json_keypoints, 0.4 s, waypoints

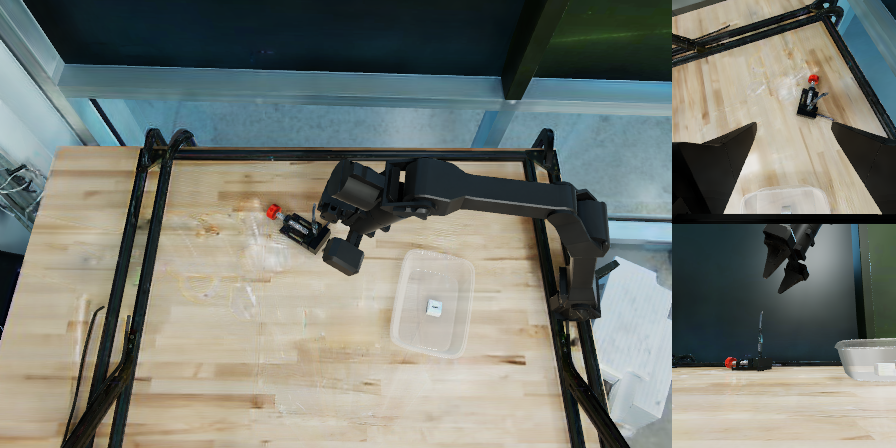R 481 -77 218, 52 -14 -84, -31 -95 -4, 86. Camera 474 304 1036, 1 -43 -90, -100 -1 0
{"arm": {"points": [418.6, -60.1, 319.1, 497.5, -26.3, 219.9, 464.2, -126.8, 215.7]}}

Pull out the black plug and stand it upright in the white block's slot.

{"arm": {"points": [481.0, -113.1, 243.9, 549.2, -89.9, 134.3, 496.0, -181.6, 132.9]}}
